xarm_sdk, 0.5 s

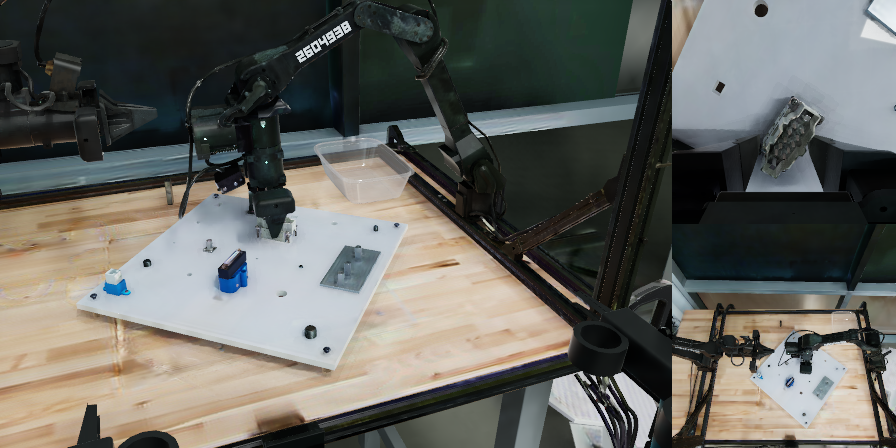R 373 -23 51, -5 1 -100, 11 99 1, 43. Camera 573 850 522, -30 -83 -47, -94 34 0
arm.set_servo_cartesian([373.1, -23.2, 50.6, 179.6, -2.7, 173.8])
arm.set_gripper_position(463)

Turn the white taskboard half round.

arm.set_servo_cartesian([397.5, -33.0, 54.9, 179.0, -2.7, 196.4])
arm.set_gripper_position(0)
